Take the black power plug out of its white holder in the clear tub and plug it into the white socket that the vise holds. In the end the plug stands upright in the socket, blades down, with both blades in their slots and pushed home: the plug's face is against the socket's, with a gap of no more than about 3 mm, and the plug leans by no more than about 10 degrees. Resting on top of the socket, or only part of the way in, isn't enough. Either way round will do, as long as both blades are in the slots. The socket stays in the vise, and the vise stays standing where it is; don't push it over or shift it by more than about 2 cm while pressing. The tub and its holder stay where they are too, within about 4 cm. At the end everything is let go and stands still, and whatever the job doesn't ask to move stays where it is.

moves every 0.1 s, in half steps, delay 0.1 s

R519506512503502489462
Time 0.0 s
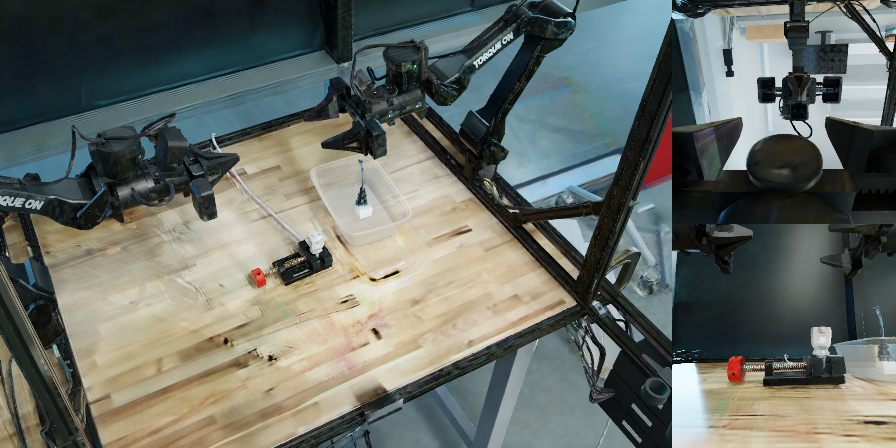C545 R491694497409511460540497408080

R541510523505506480462
R555520532509508471474
R560526535511508469493
R541518525507506478500
R538524522507506478500
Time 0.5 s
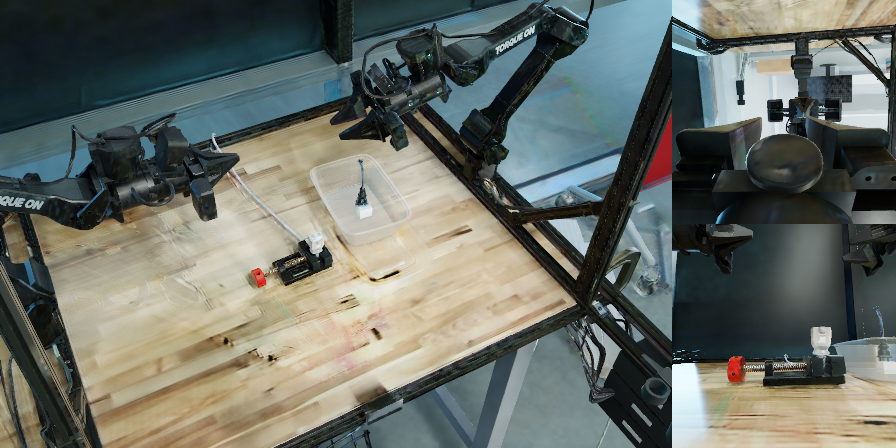C545 R503699504412533466534496406042

R548534527508508473500
R538532522507506478500
R533534519507506478500
R538546522508508473500
R531538517507506478500
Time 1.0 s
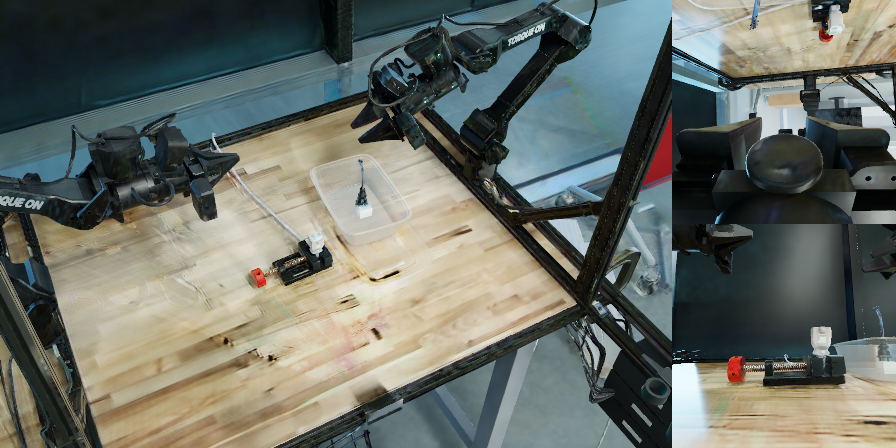C545 R514708510420555475527495404042

R524546515509506477500
R524556515510506473500
R519548512507506478500
R513552509507508478500
R510564508510508473500
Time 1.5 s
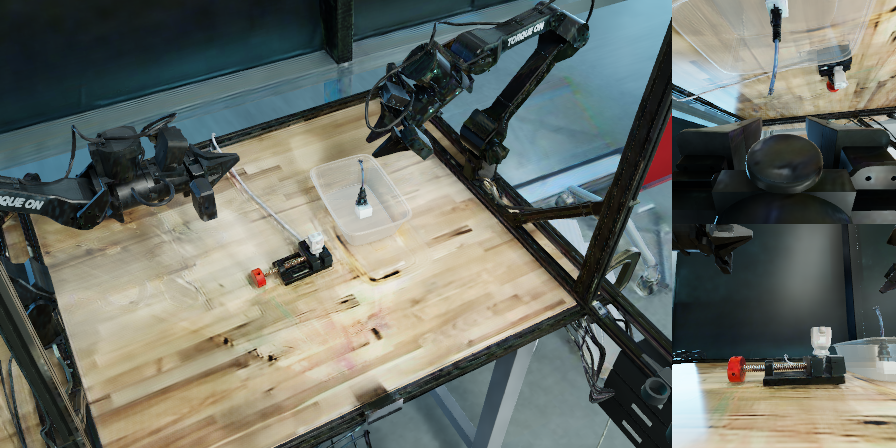C545 R518718512429568482521497402042

R510554506509506477500
R505550503505504480500
R500552502505504480500
R499554504506506482500
R500534500503504489500
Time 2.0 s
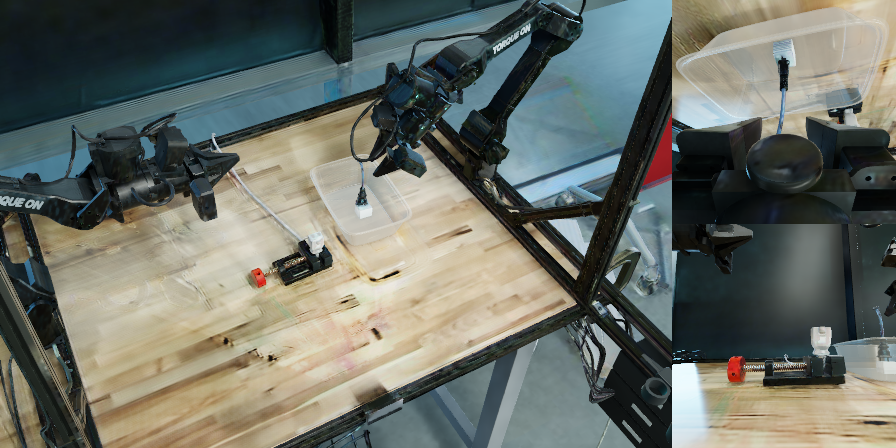C545 R520732514443582490516499401042

R498528500
R496526501
R496526499
R496520499
R498516499
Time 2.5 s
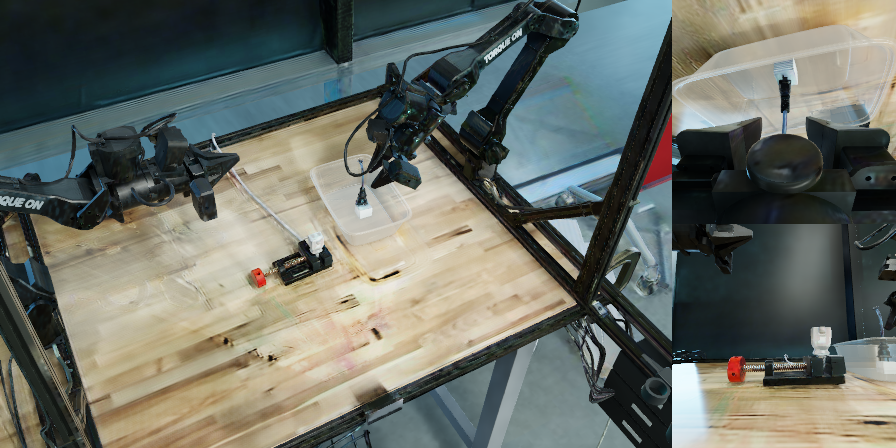C545 R519737514445583491515499401042

R498514499
R498514499
R498512500
R500512500
R500510500
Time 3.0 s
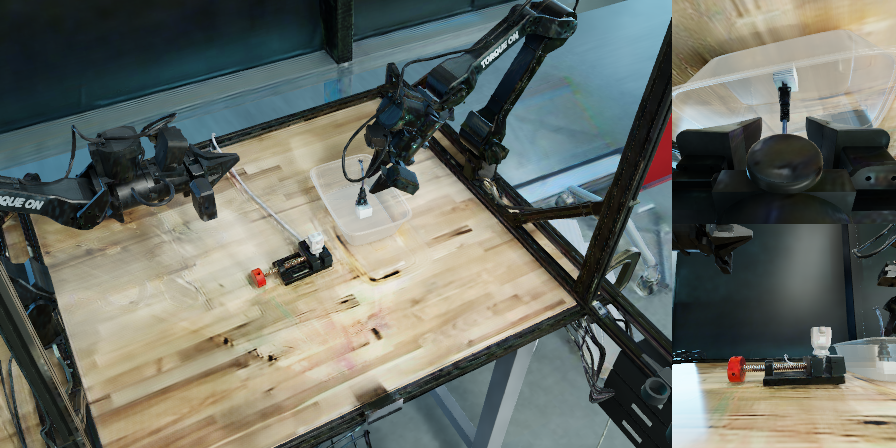C545 R518740514445583491515499401042

R500506500
hold
hold
hold
R491514498
R487524497
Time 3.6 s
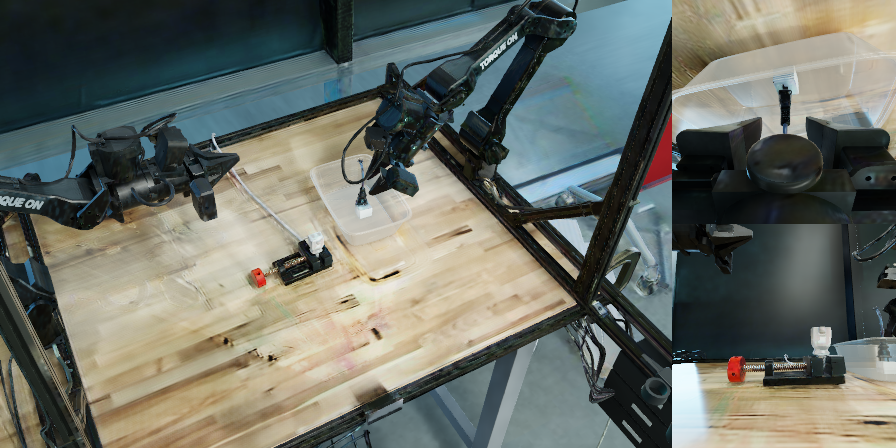C545 R518742514445583491515500401042

R487528497
R489522497
R493514498
R496510499
R496510501
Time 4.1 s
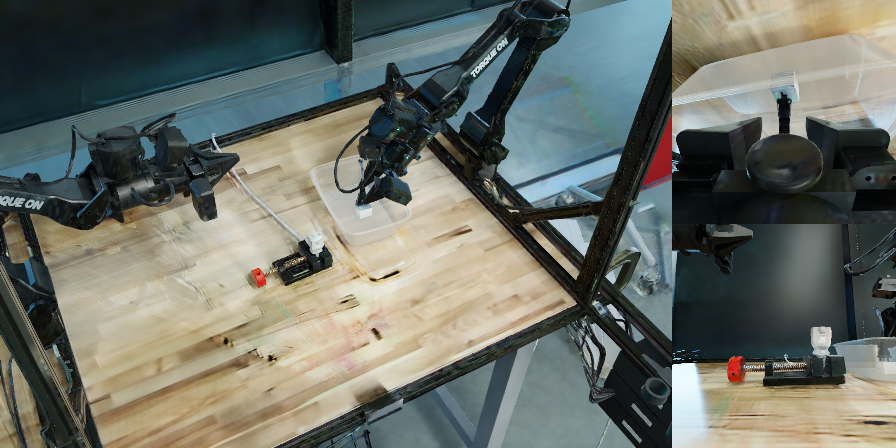C545 R515747513445583491515499401042

R494512501
R496514499
R495512497
R495510497
R498508499
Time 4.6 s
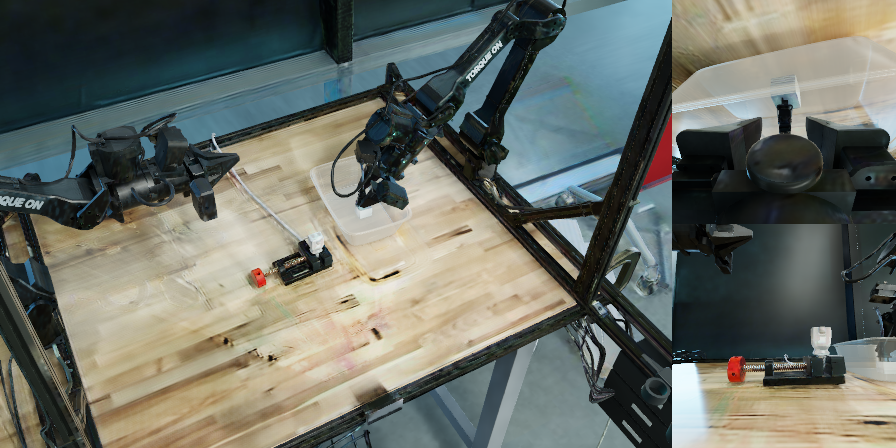C545 R514749513445583491515499401042

hold
hold
hold
hold
R500500500500498500460
R500500500500498500460
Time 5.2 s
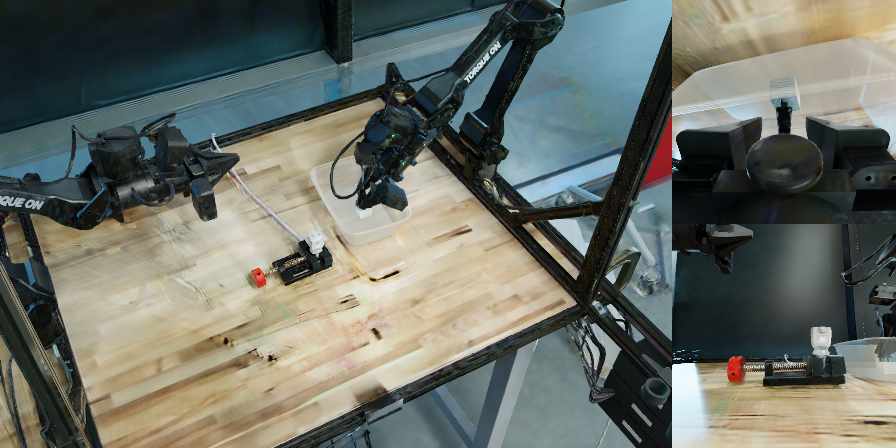C545 R514750513445583491515499401029

R500500500500500500471
R500500500500500500488
R500500500500500500488
R500500500500500500488
R500496500
R500492500
R500484498
R500478498
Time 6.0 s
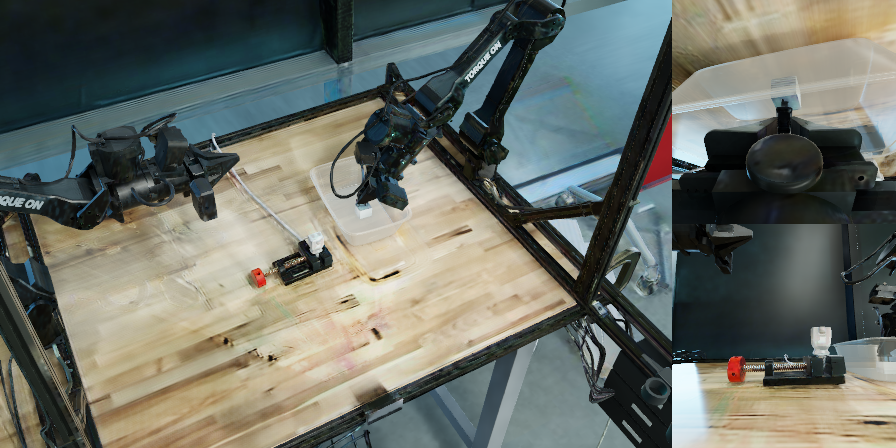C545 R514748513445583491516499401012

R500470500
R500466500
R498452499
R497440495500498500490
R489424482498490500490
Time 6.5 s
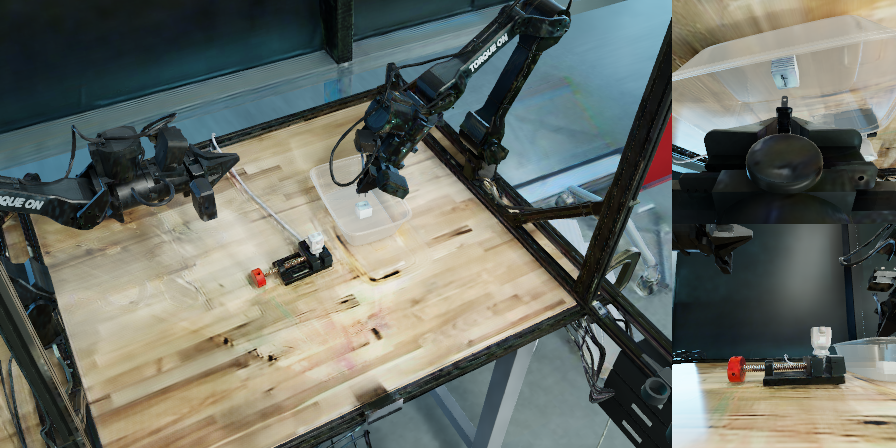C545 R513737512445583490517500401012

R482414469498482500490
R472430453500480502490
R466454446500482502490
R464468445500484500490
R477478464500490500490
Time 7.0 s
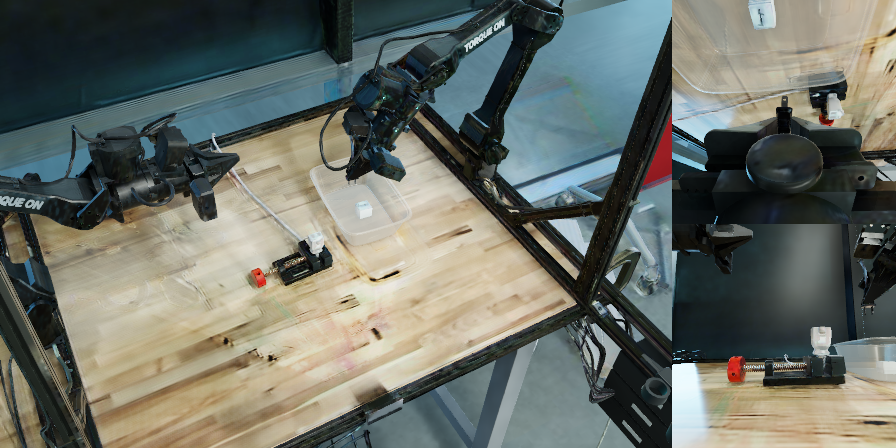C545 R506724502447583482530499405012

R476490461500490500490
R469500448500486500490
R460496436499484502490
R473496457500490502490
R476506461500492500490
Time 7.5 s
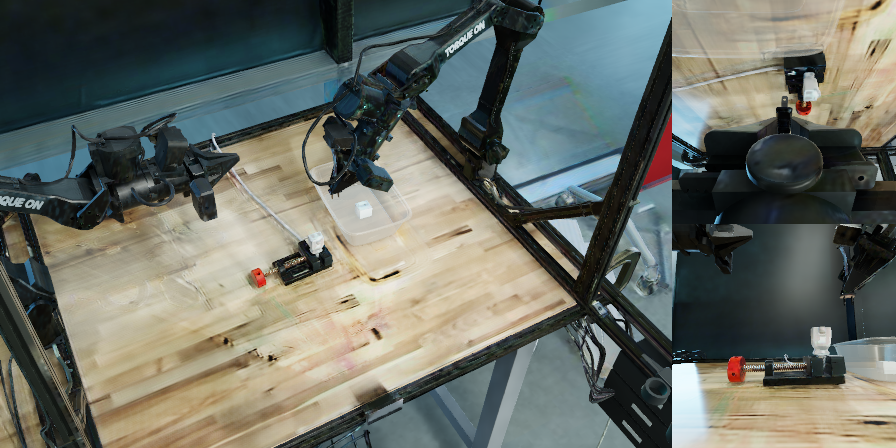C545 R499723490449583476541499409012

R473512457500490500490
R471514456500490500490
R476510462498492500490
R483508473498494500490
R488512482
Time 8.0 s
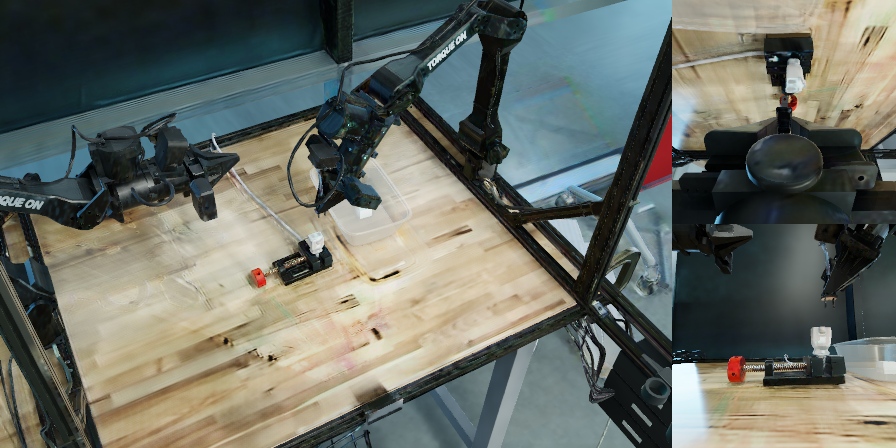C545 R493727482451583473546499411012

R493514487
R495516489
R496512493
R497510495
R497510495
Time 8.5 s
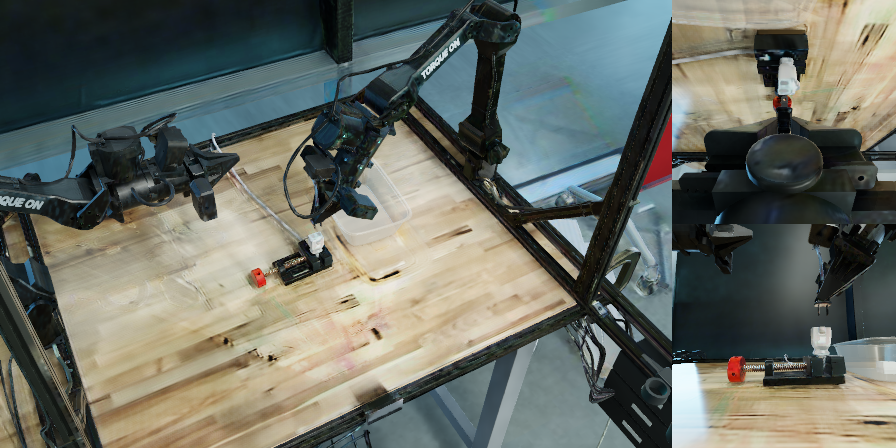C545 R492730479451583472548499412012

R497510495
R495512495
R497508497
hold
hold
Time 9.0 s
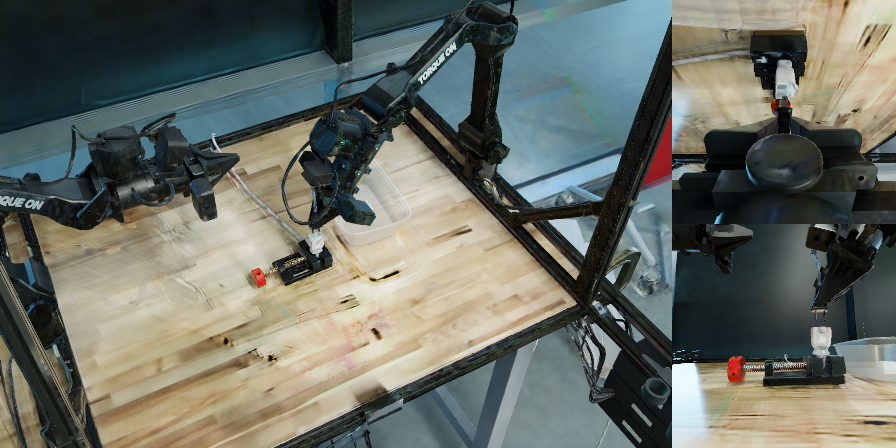C545 R492732478451583472548499412012

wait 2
R500504500
R500508498
R500510498
R500512498
R502510500
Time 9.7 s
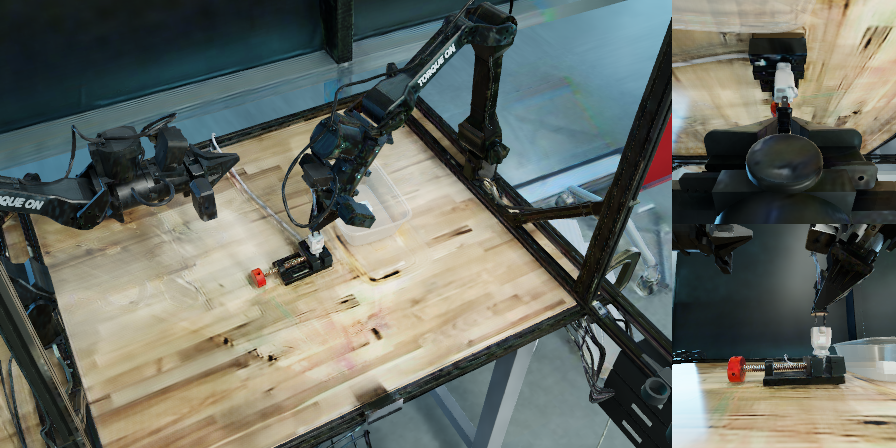C545 R492734478451583472547499412012

R502512501
R500512500
R500510500
R500508500
R500512502
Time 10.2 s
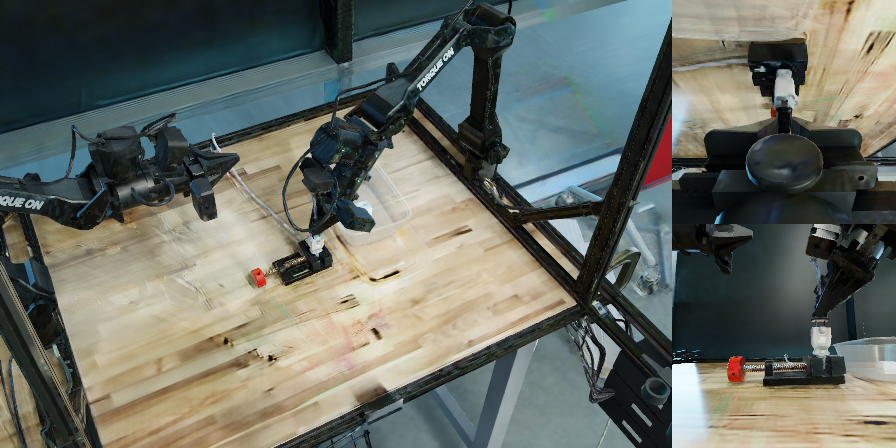C545 R492736478451583473547499412012

R502512500
R500512500
R500514500
R502514500
R500510502
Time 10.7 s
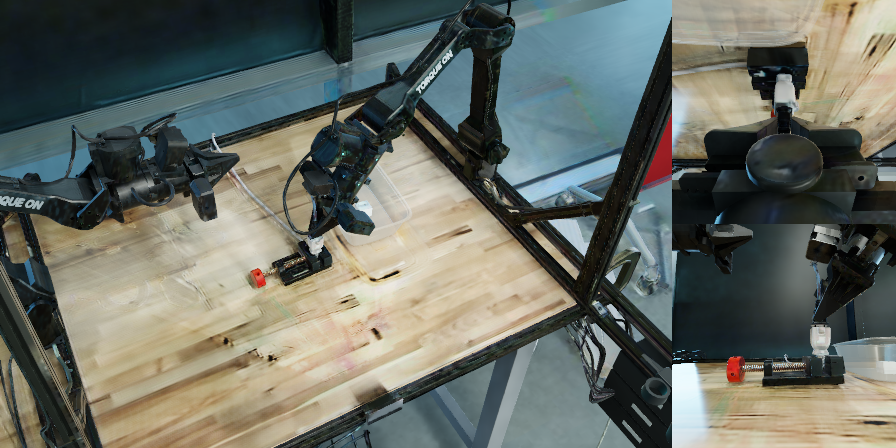C545 R491738478450582472547499412012

R500500500500500500490
R500500500
hold
R502504501
R502502500500500500525
R500502500500500500525
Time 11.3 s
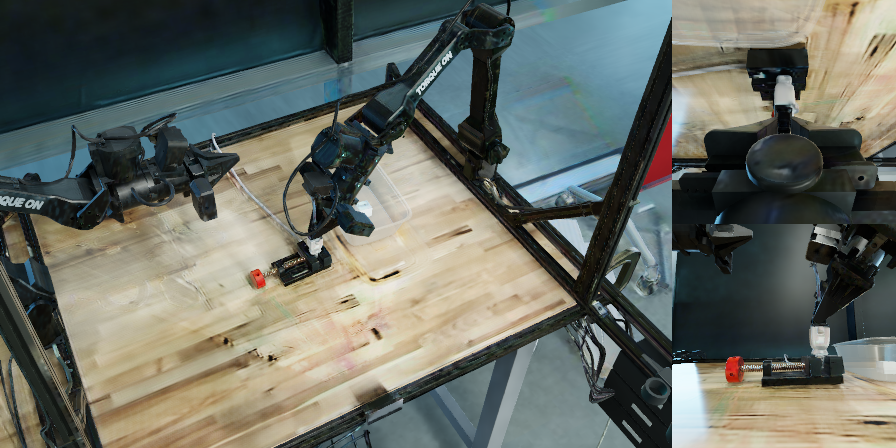C545 R491738478450582472547499412016

R502502500500500498520
hold
hold
hold
hold
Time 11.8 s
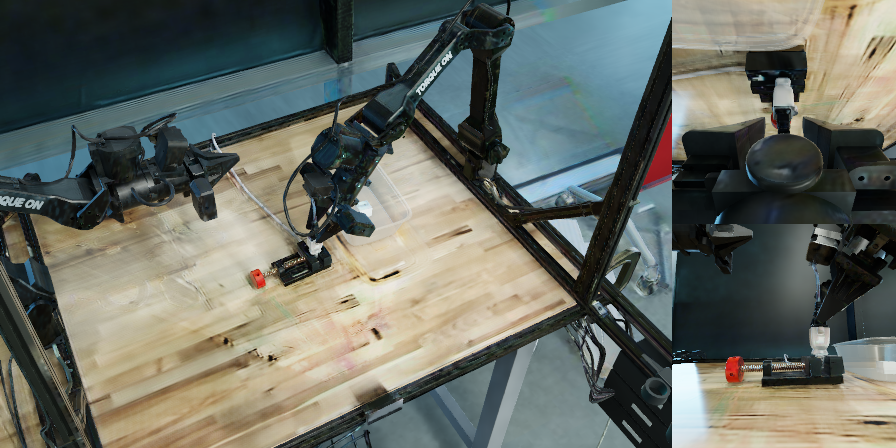C545 R491739478450582472547499412036

R515480511
R531458517
R548442529
R560438535
R558444533
R551454531
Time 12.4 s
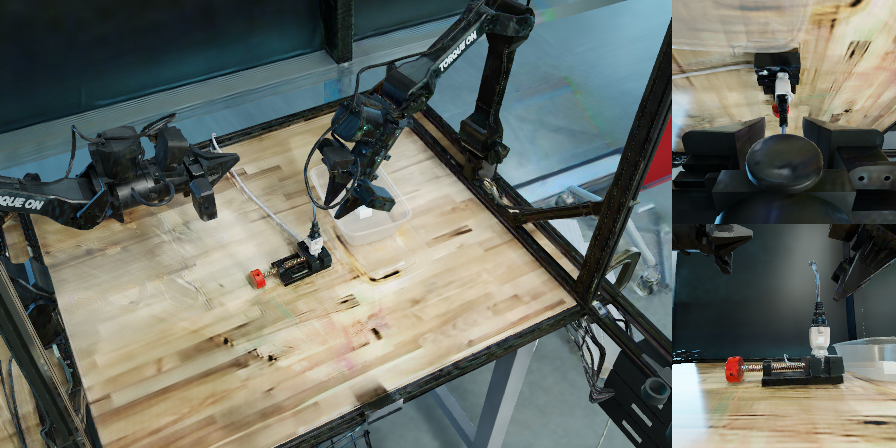C545 R503725484450582471547498412036

R527476518
R510492508
hold
hold
hold
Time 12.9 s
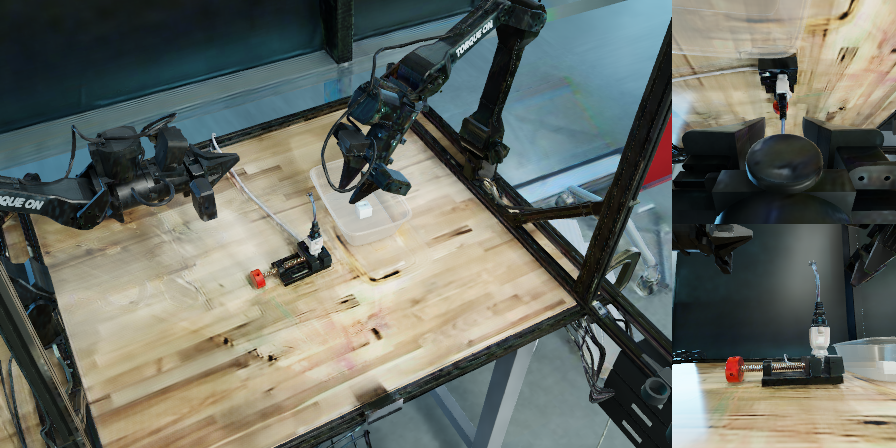C545 R506722486450582471548498412036

hold
hold
hold
hold
hold
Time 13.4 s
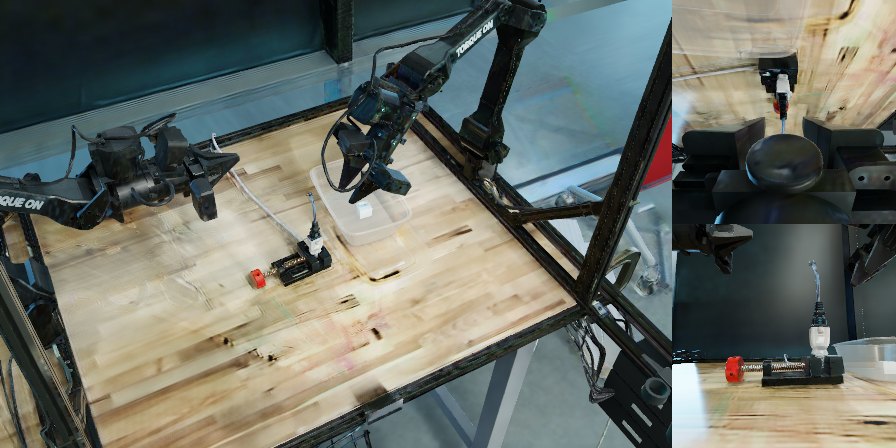C545 R506722486450582472547498412036

hold
hold
hold
hold
hold
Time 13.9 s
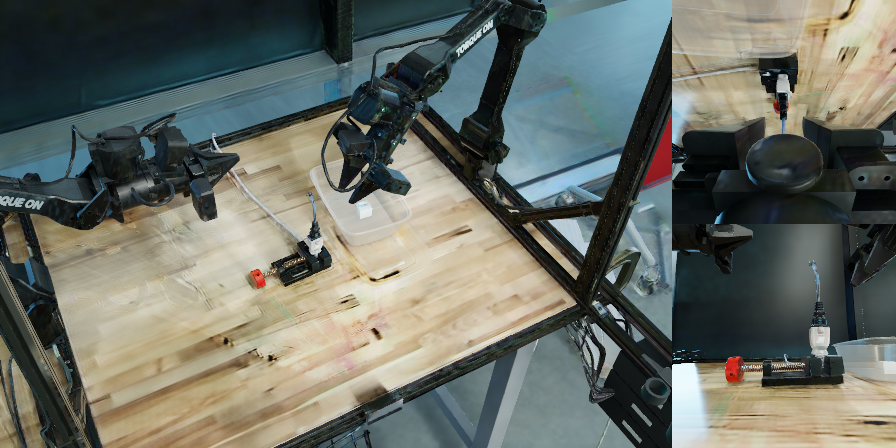C545 R506722486450582472547498412036

done
